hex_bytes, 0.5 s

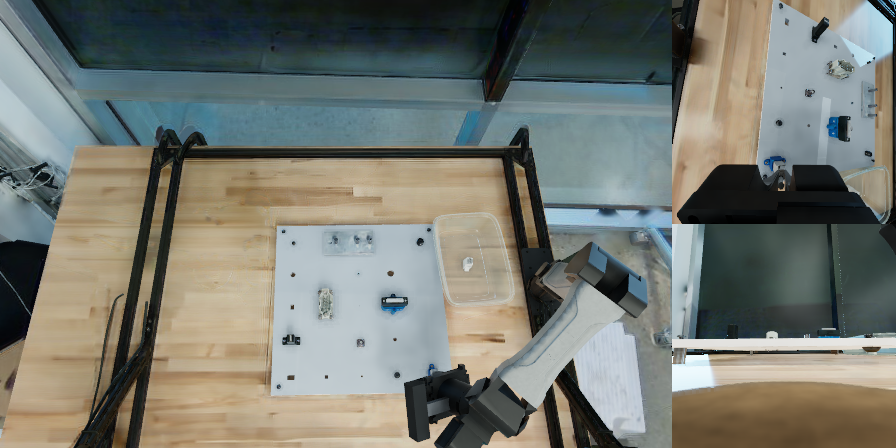R 212 952 85, -42 85 31, -10 -38 92, 7. Camera 1040, 1 92 40, 100 -1 0

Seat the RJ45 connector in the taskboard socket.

8247B17FA8CB8E88FFFFF
